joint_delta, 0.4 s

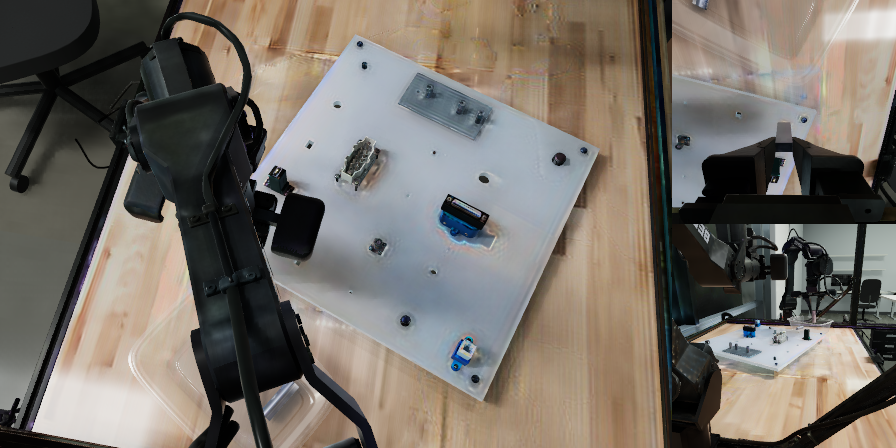R joints 30 93 73 -62 1 35, 274 156 125, 12 5 -99, 8 100 6, 16. Camera 50 10 708, 39 6 -92, 17 -99 1

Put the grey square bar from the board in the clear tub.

R519357355583489369484
